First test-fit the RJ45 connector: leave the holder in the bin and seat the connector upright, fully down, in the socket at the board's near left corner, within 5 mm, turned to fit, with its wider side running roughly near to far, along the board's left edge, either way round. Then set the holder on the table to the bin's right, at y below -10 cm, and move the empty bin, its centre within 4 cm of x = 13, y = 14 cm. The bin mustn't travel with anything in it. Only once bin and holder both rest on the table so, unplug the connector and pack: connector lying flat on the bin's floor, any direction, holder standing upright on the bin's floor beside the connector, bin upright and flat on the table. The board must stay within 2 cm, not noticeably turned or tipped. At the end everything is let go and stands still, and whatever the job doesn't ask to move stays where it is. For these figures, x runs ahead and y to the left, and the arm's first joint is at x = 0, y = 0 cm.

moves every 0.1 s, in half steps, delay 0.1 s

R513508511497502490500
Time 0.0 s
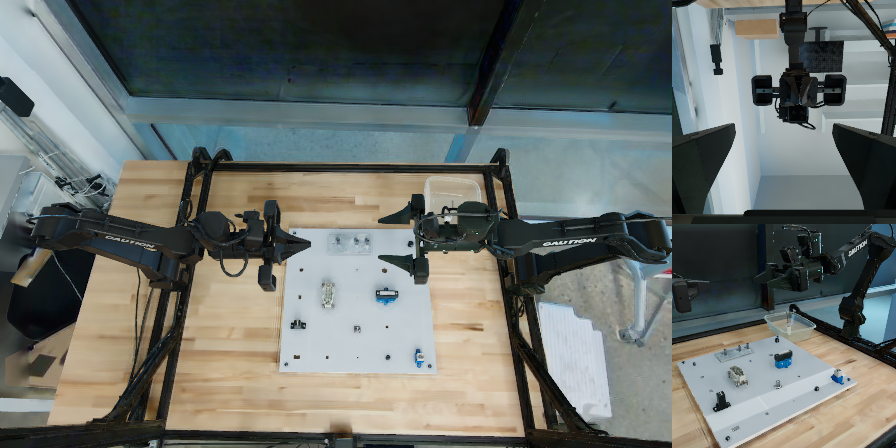C565 R522692331401513506494498400080

R525518521498502480500
R536526533495504469494
R542532538495504462494
R548532542494504460492
R549532541494504460495
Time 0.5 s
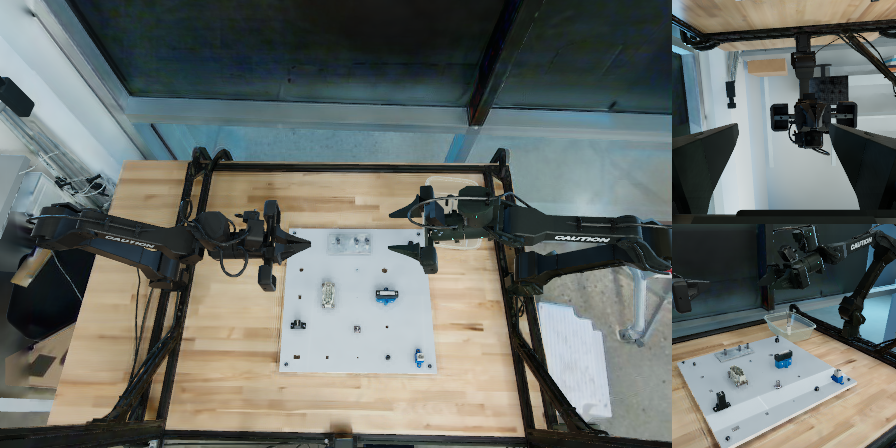C565 R530697338407535507490495401074

R549532541494504460493
R549532541495504459500
R548534539495504459494
R549534541494506460500
R549532541494506460493
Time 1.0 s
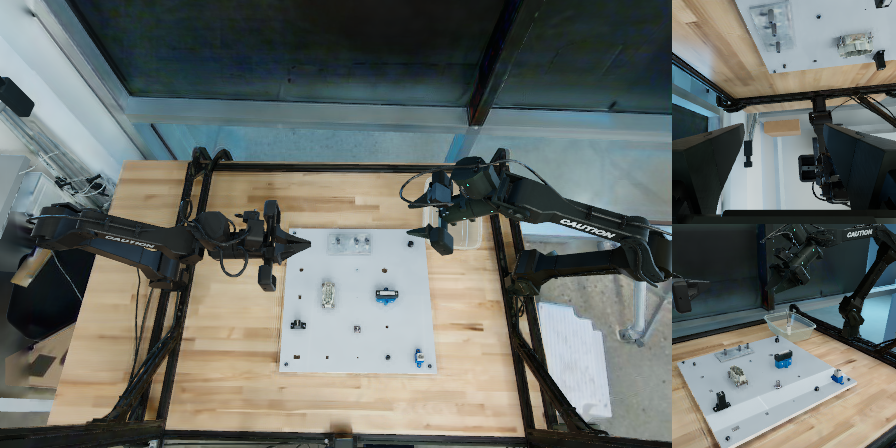C565 R542704349424565508485494401064

R549532541494504460495
R549534541494504460493
R549534541495506459500
R549532541495506459494
R550530543495504459500
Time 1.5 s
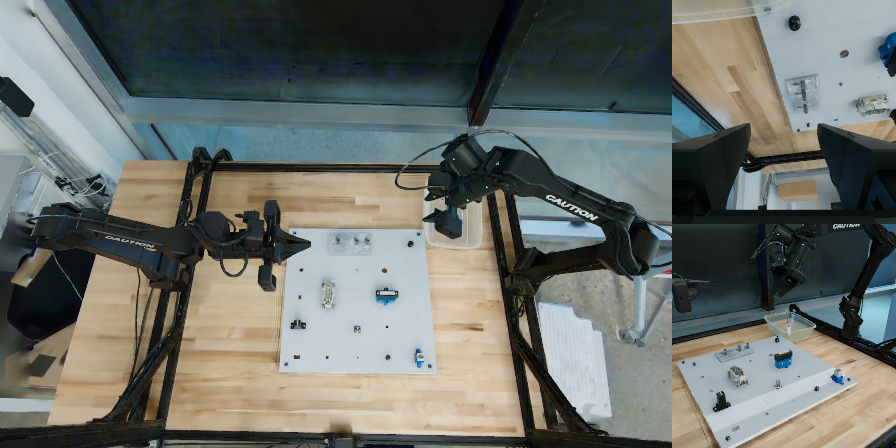C565 R555712359451587506479495402054

R552532541494504460494
R551532540495504462495
R550532543495506462493
R550530543495506462500
R532518524497502475500
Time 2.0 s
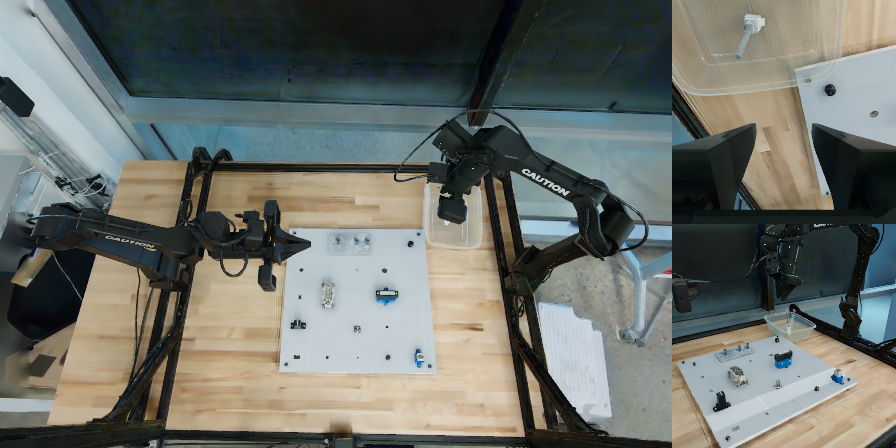C565 R567719369482598503474498403045

R528520515498502484500
R528524512498502487500
R533526511498502487500
R526520509497500490500
R520518508497500492500
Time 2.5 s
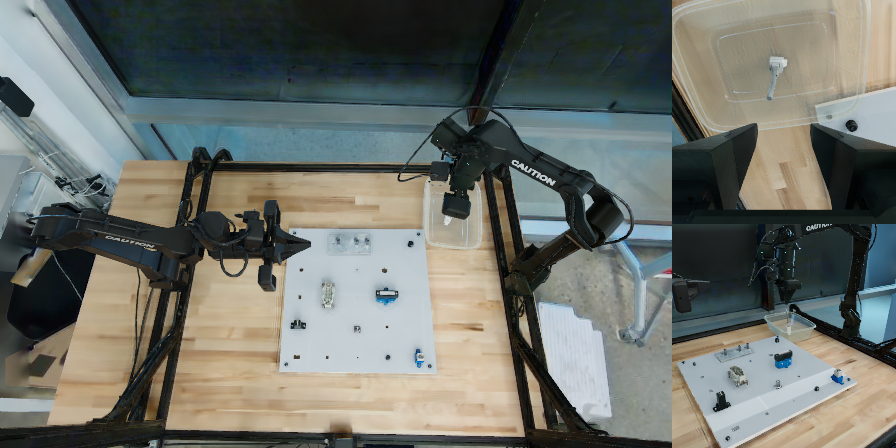C565 R575724373497600501473500404043

R512512506
R510510500
R510510500
R510510500500500497500
R510510500
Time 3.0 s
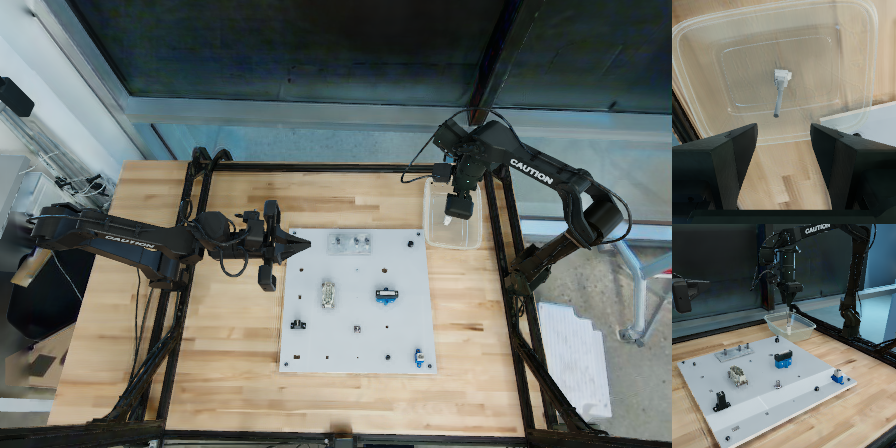C565 R578727374499600500473500404043

R510510500
R510510500
R507506500
R504502499
hold
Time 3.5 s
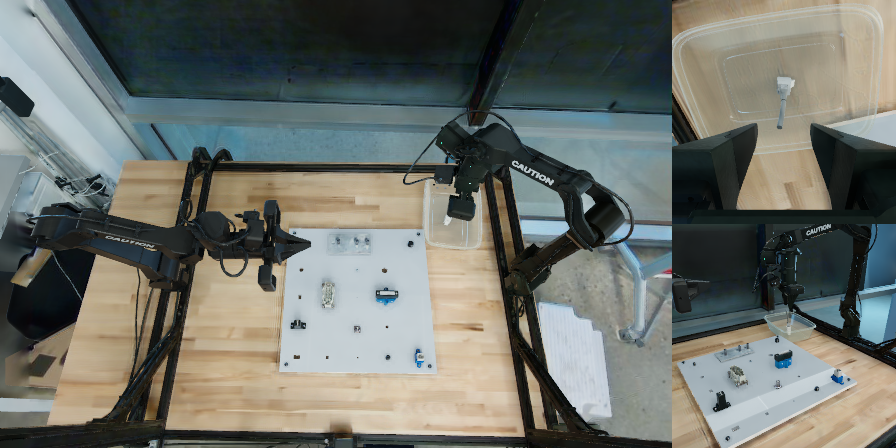C565 R580729374500600501473500404043

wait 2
R500516500500502500494
R503530500499502498494
R503548500500500500489
R501554502500500500492
R501550502500500500495
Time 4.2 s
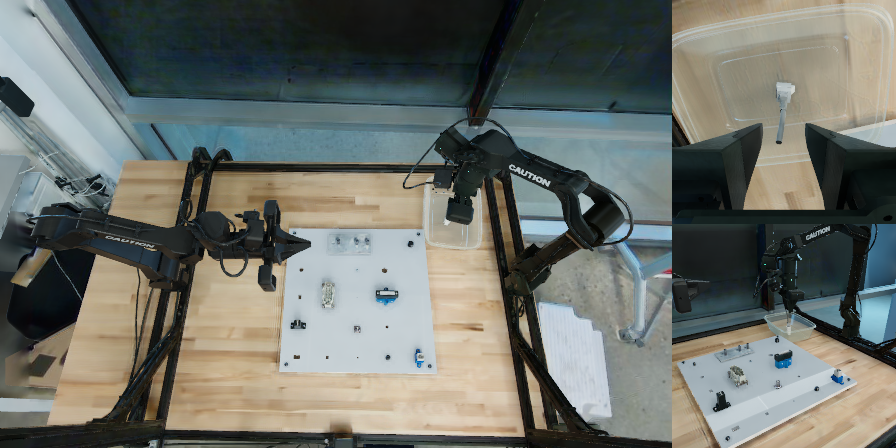C565 R580735374500600500473500404033

R501540502500500500493
R503532500499500498494
R500526500
R500522500
R501518502
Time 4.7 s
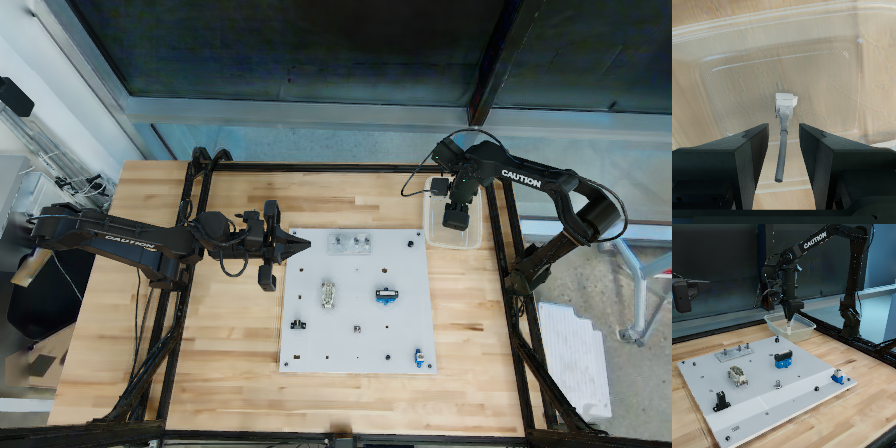C565 R580744374500600500473500404025

R501510502
R500508500
R500510500
R500514500
R500514500
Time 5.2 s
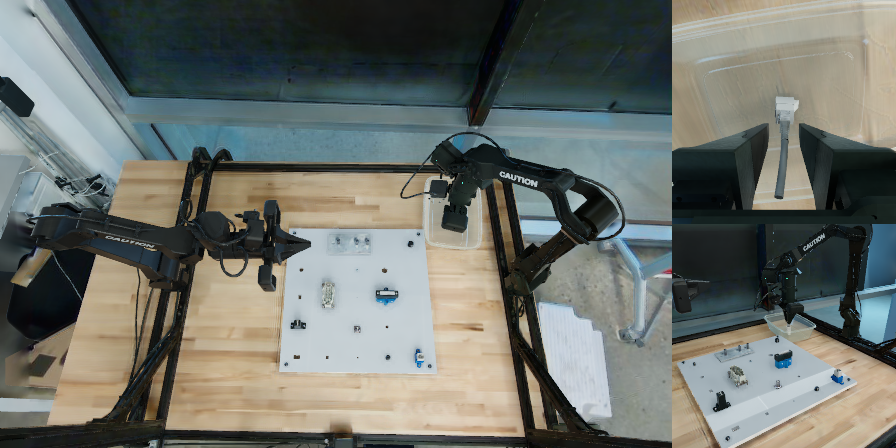C565 R580747374500600500473500404025

R502510499
R502506499500500500476
R500502500500500500476
R500500500500500500488
R500500500500500500493
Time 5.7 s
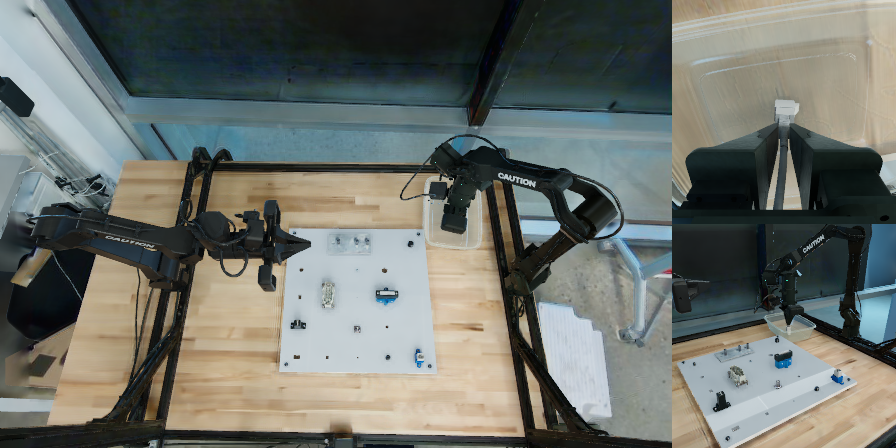C565 R580749374500600500473500404009

R500500500500500500493
R500500500500500500493
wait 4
R500492500
R500484500
R500466500
R500454500
R493446473501498502493
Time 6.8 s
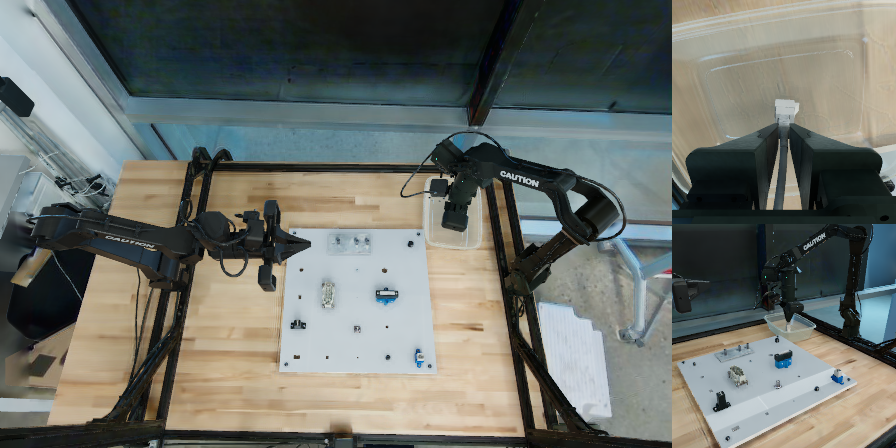C565 R580744374500600500473500404009

R485444449502496499493
R479466434502496499493
R477486430502496499493
R477498430502494499493
R485498454
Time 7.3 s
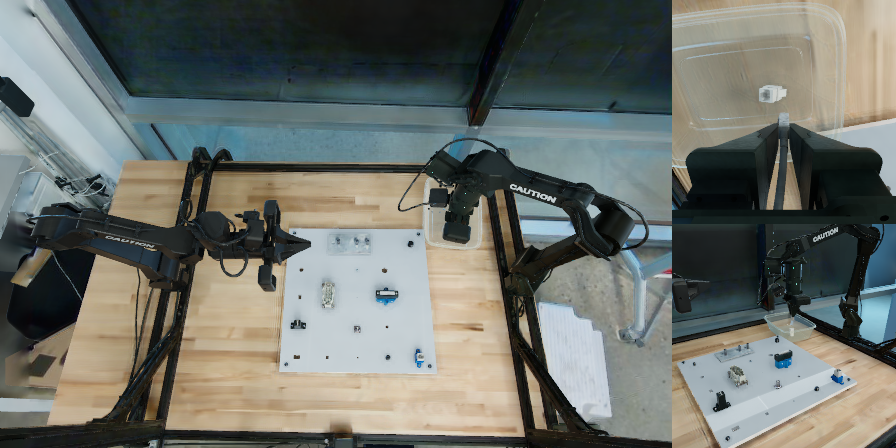C565 R576735361501600502477502403009

R486498453502496499493
R481496440503496498493
R477496428502494496493
R486498453
R486498453502496499493
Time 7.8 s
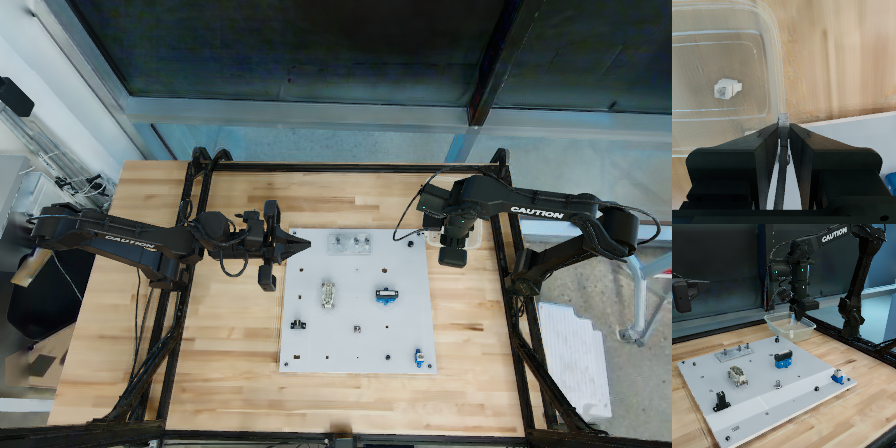C565 R572735346504600504481504402009

R481498442502496499493
R476496429502496499493
R485498454
R485498454502496499493
R481498442502496499493
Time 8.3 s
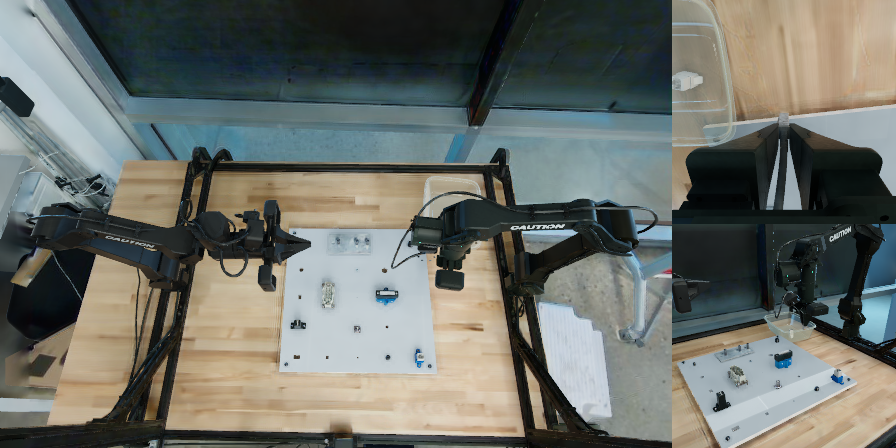C565 R568734333505600506485506401009

R476498429502494499493
R483500453
R485500452500496497493
R482500441502496496493
R479502429
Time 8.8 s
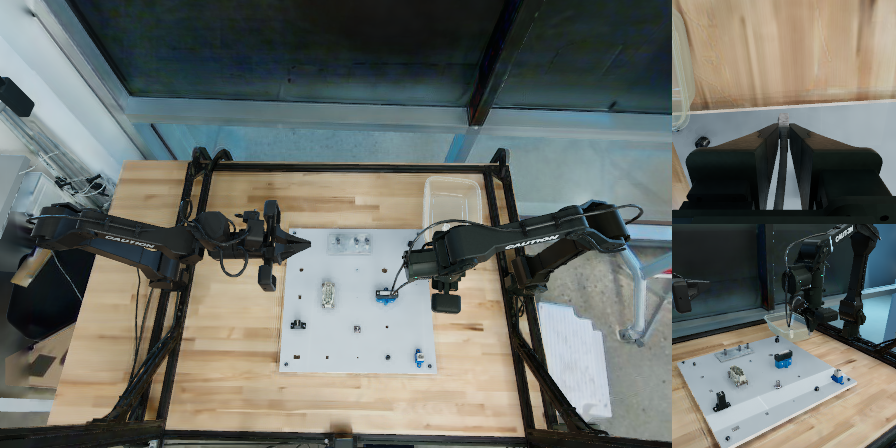C565 R563734320506599508489508401009

R485502452502498499493
R483500453502496499493
R480500441502494499493
R479500429
R485502452502498499493
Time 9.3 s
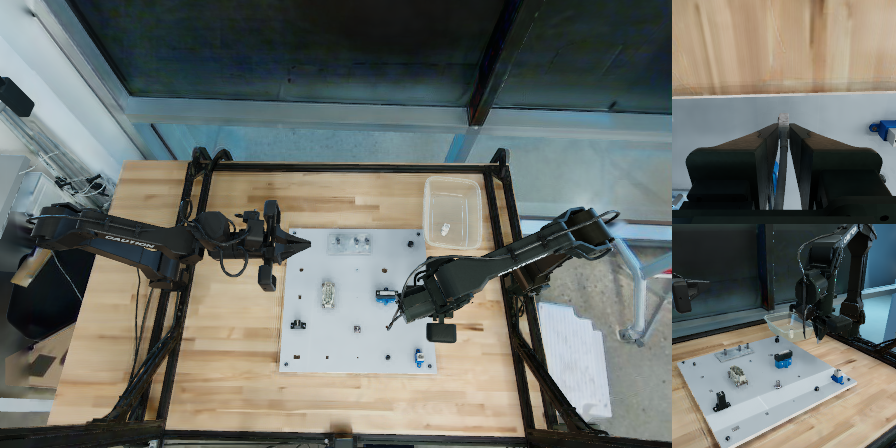C565 R558734305507599510493511401009

R485502452500498497493
R481500442500496497493
R477500430500494497493
R485500452
R487502458
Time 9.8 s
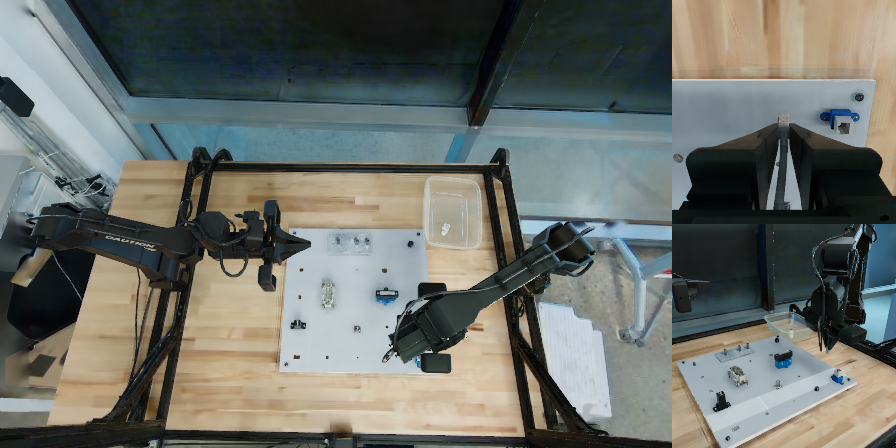C565 R554735291508599512497512401009

R486504461502498499493
R488504459
R489504468
R491502474
R494502482
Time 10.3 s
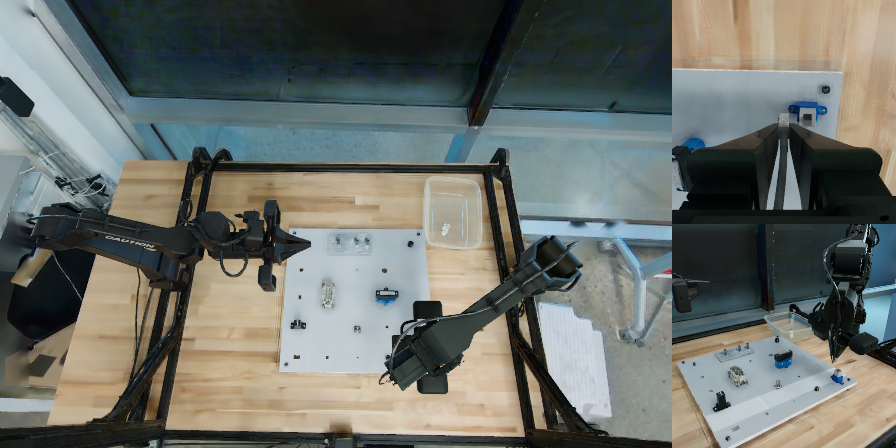C565 R551736282509599513499513401009

R496506488500498500493
R496508491
R495508489
R496508491
R497508490
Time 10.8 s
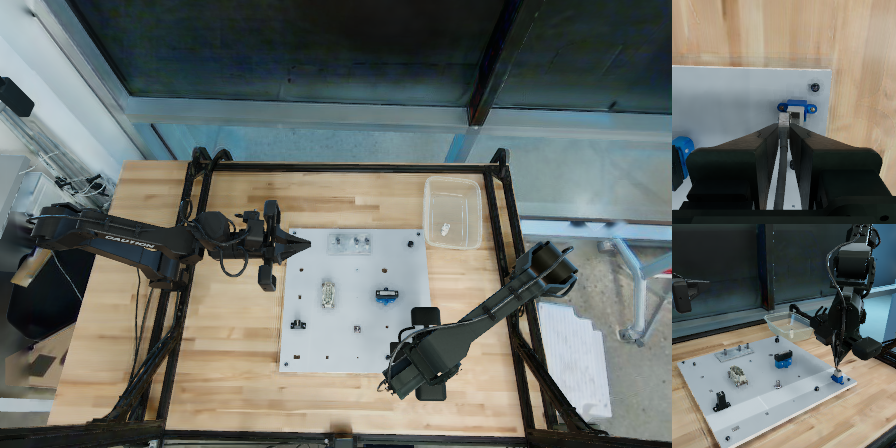C565 R550738279509599514500514401009

R499508491
R498504494
hold
hold
hold
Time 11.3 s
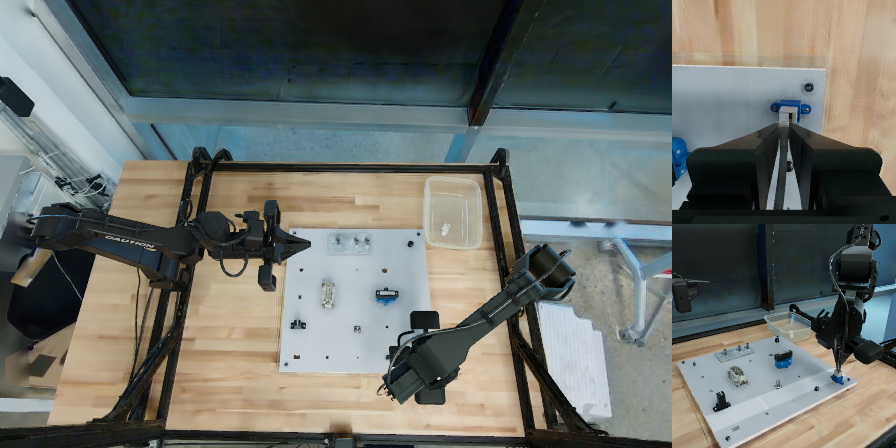C565 R550739278509599514500514401009

hold
R498500501
R500508500
R501510502
R501510502
R502508499
R500508497
R500506497
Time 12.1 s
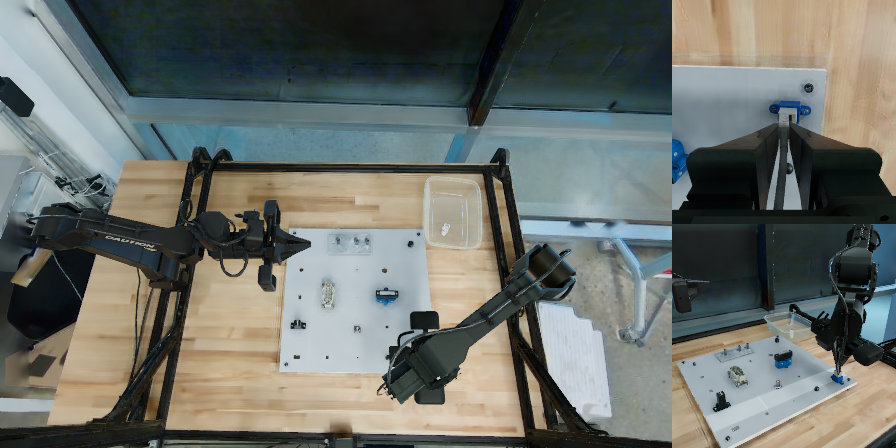C565 R550740278509599513499513401009

R498504494
R496504495
R498504494
R498502494
R498504494
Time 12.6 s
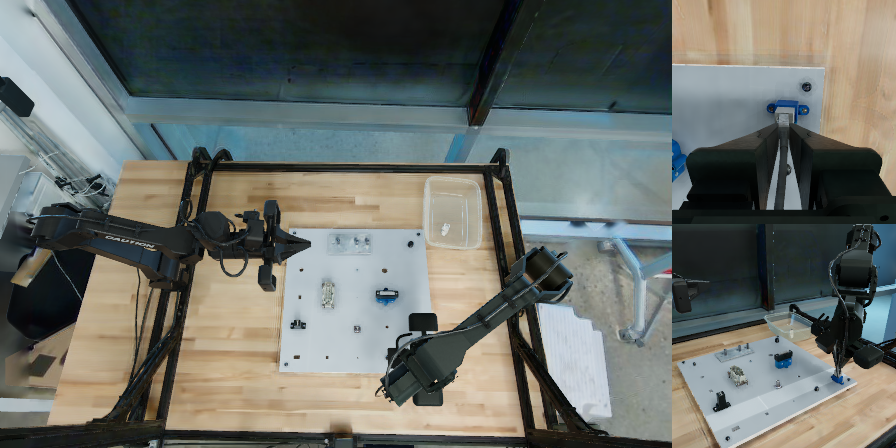C565 R549741277509599514499514401008

R498504497494500502493
R499506498491500504493
R503506500487500507493
R504504502484498509493
R504502505484498509493
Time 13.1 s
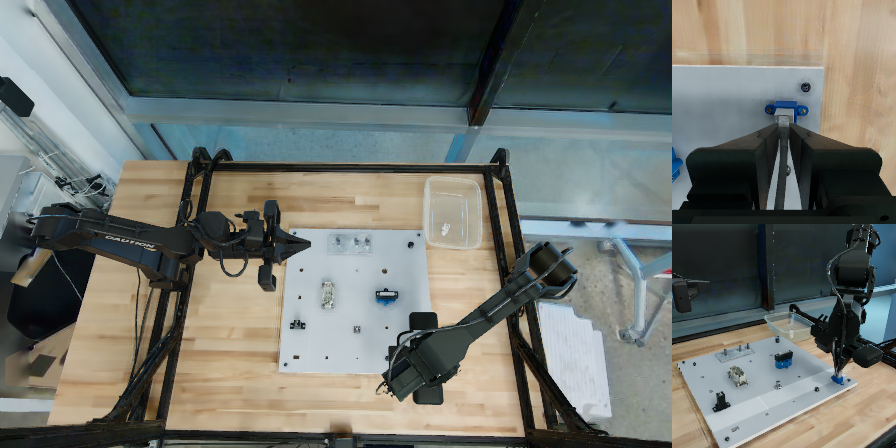C565 R549742277506600508498508400008

R504502505486498508493
R505506506492500506493
R505508506495500504493
R504508502
R503506500
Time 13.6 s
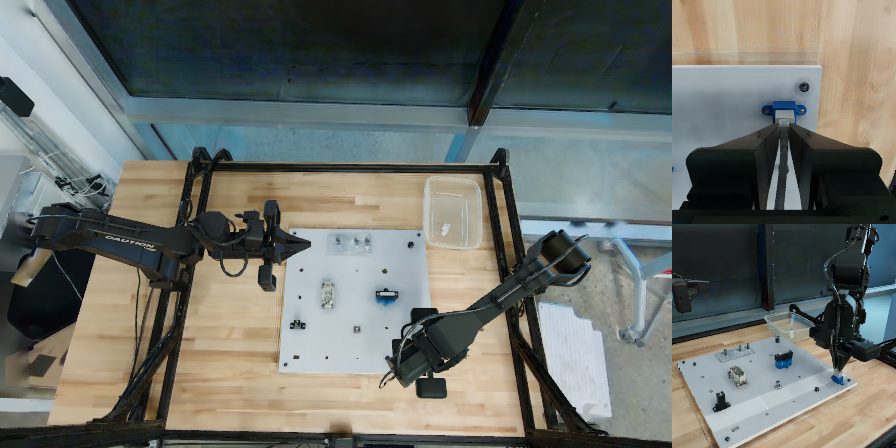C565 R549743277500600498498498400008

hold
R502506503
R501506502
R501506502
R500500500
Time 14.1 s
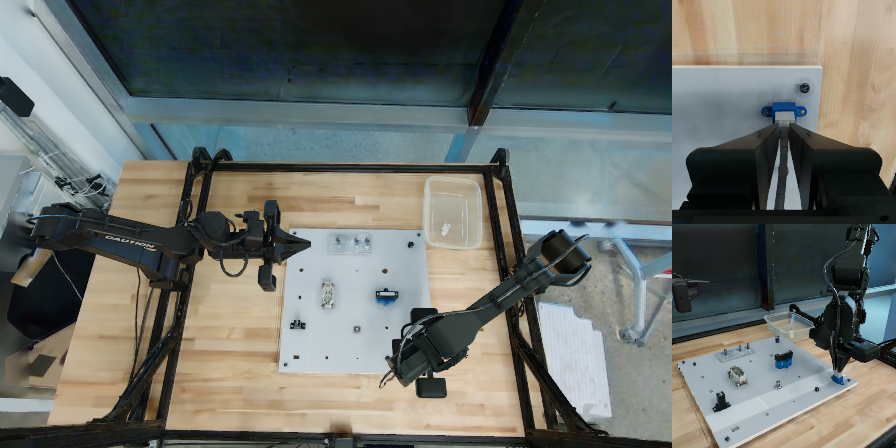C565 R549744277499600498499497400008

R500500500
hold
hold
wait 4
R501500502500500500526
R503500500498500501526
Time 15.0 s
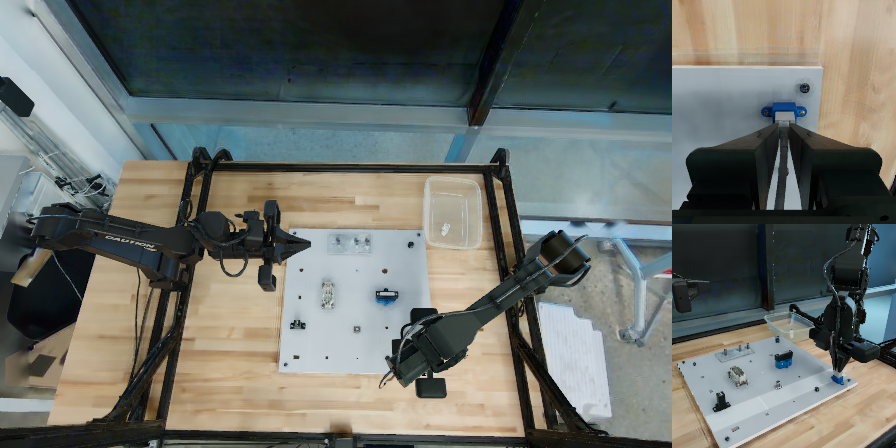C565 R549744277500600498499498400011

R510492500500500500521
R519478499
R543474501500500503505
R561476503
R550486504
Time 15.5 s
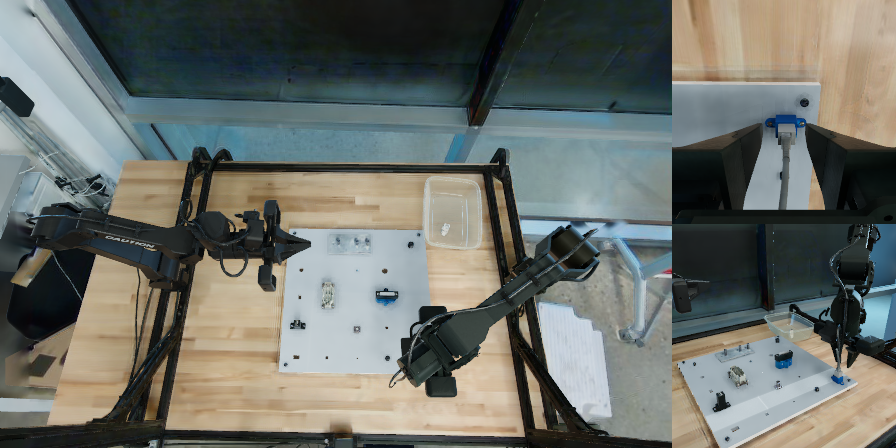C565 R556741278500600498499498400036

R536488526500502500500
R538490549500506500500
R540492555
R526496560500504500500
R515498568500506500500
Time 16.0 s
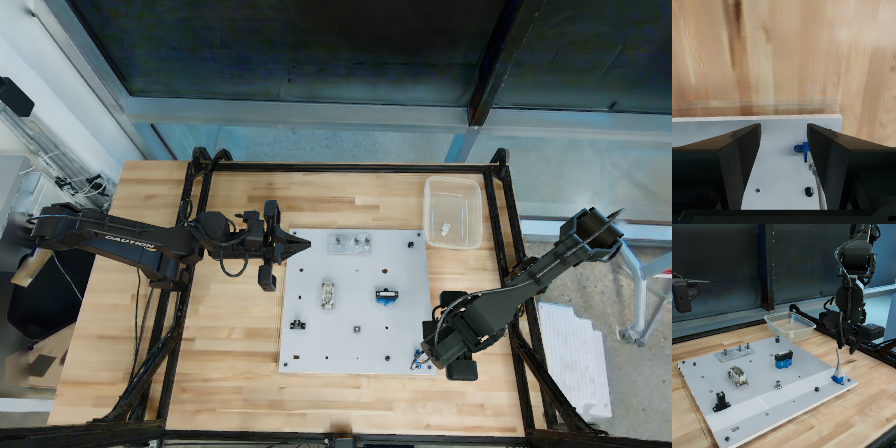C565 R566738287500600498496498400038

R509500575502506499500
R507500544
R507500544501504502500
R509500557501506502500
R511502573500506500500
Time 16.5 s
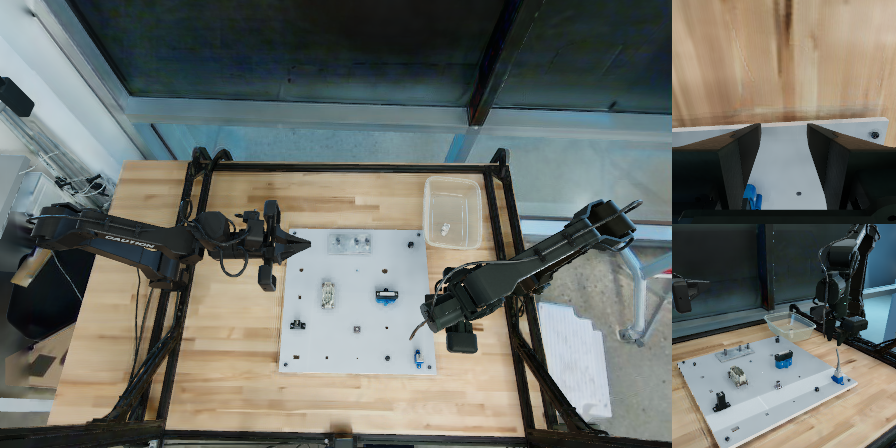C565 R568738301500600499492499400038

R505500545
R507500544501504502500
R509498557
R512500575502506499500
R505500545
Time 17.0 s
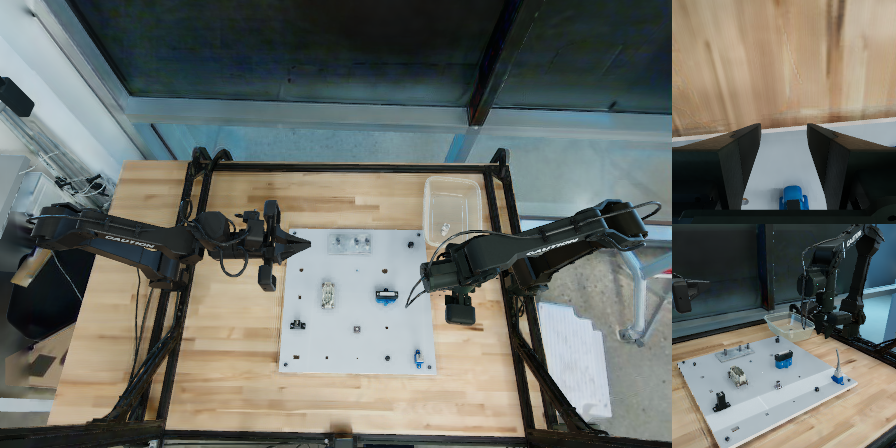C565 R571738316501600499488499401038

R507500544501504502500
R509500557501506502500
R512502575501506502500
R508500546
R507500544500504500500
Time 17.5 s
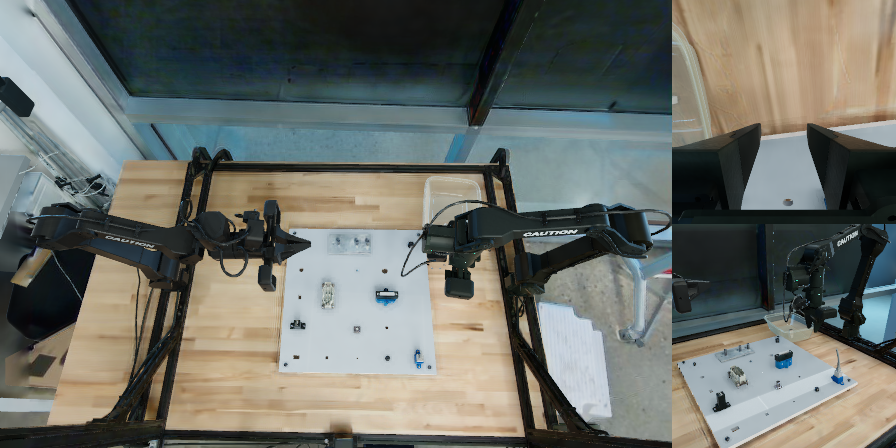C565 R573738330501600499485499401038

R508500559501506502500
R509500575503506500500
R505500545
R505500545502504499500
R509500560
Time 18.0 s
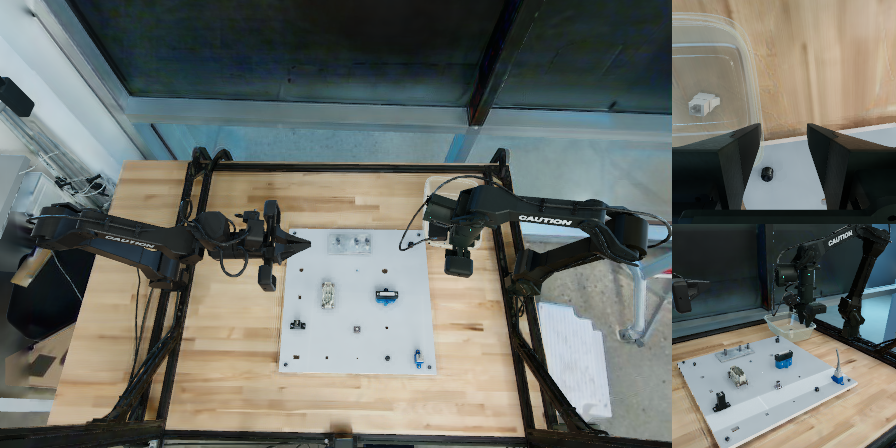C565 R575738342501600499481500402038

R512500575501506502500
R505500545
R505500545501504502500
R508500559503504500500
R511500571503506500500
